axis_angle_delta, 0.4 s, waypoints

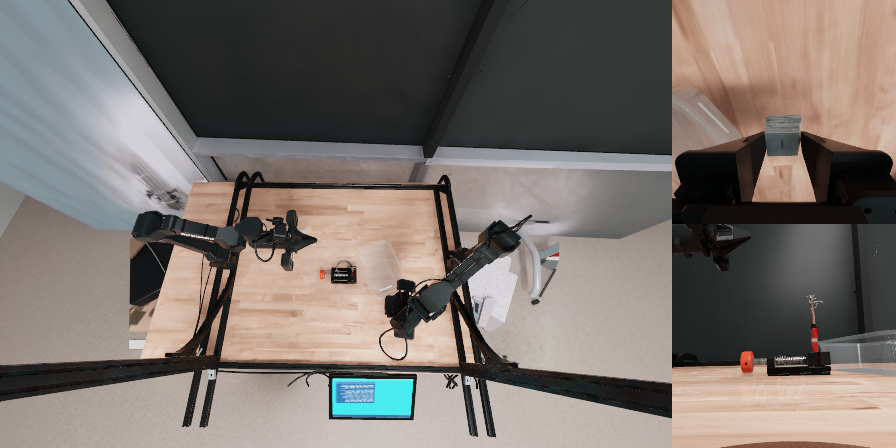R 258 185 71, 26 -3 -97, 12 99 0, 29. Camera 460 315 1058, 2 -42 -91, -100 -3 -1

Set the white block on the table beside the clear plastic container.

position: -0.2 0.8 -3.0; rotation: -0.03 0.25 -0.97 2.1; gripper: 0.0
